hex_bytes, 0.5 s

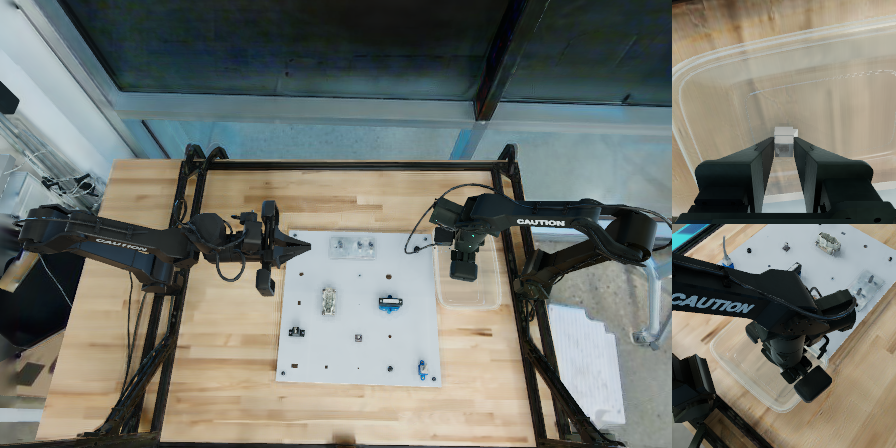R 311 1008 378, 1 100 0, -19 0 -98, 18. Camera 1038, -1 91 42, 100 1 0

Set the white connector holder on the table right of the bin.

7ED7A24E38047F47FBFFF
